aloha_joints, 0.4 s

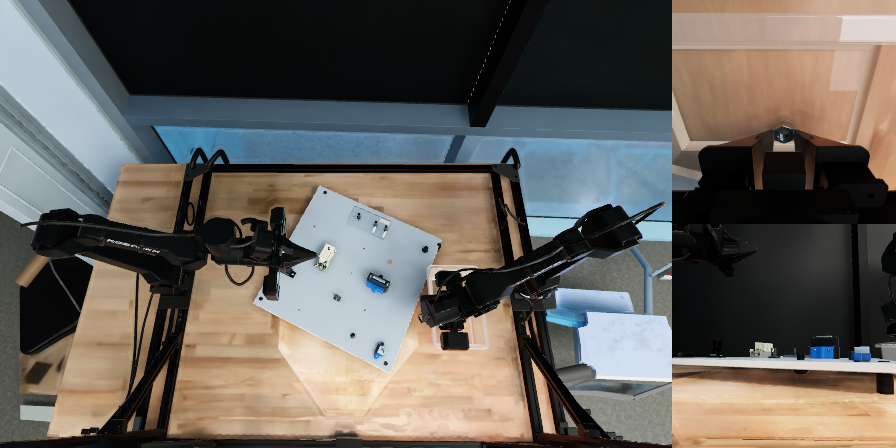R joints 21 84 38 -37 3 21, 219 76 17, 14 0 -99, 0 100 0, 19. Camera 473 305 1056, 2 -42 -91, -100 -2 -1
[0.370, 1.458, 0.656, -0.645, 0.051, 0.366, 0.23]

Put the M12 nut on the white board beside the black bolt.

[0.374, 1.428, 0.682, -0.703, 0.052, 0.370, 0.00]
